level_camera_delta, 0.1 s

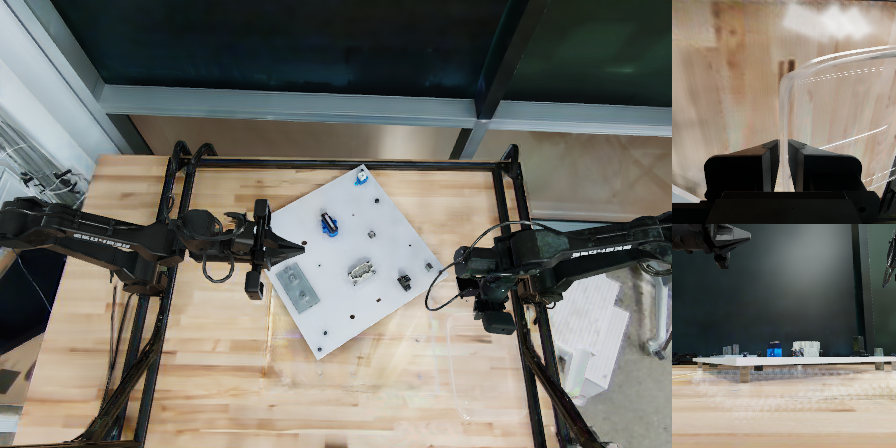R 324 967 229, -15 91 -38, -2 -39 -92, 6. Camera 1050, 0 90 43, 100 -1 0

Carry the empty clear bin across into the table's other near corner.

R501513489499501500494
